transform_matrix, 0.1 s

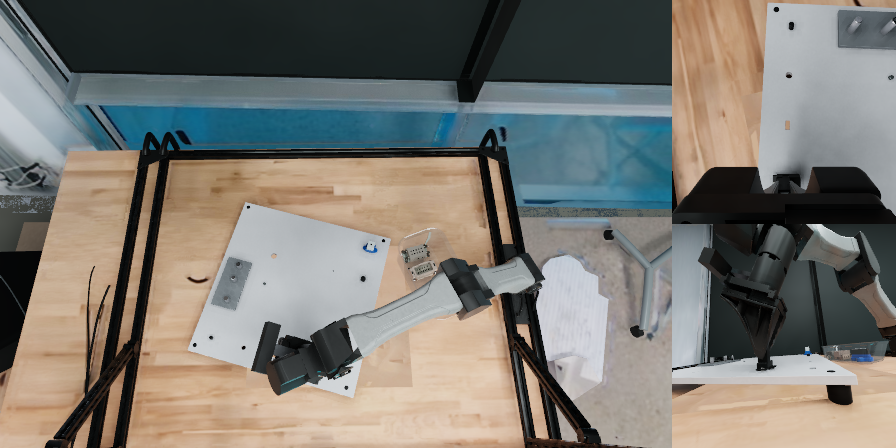R 497 195 61, 43 -11 -90, -23 -97 0, 11. Camera 447 301 1057, -1 -40 -92, -100 1 1
matrix: 0.875 -0.231 0.427 0.497 -0.205 -0.973 -0.106 0.195 0.439 0.005 -0.898 0.061; gripper: 0.011

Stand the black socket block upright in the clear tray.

matrix: 0.883 -0.201 0.423 0.482 -0.179 -0.980 -0.093 0.186 0.433 0.006 -0.901 0.091; gripper: 0.000
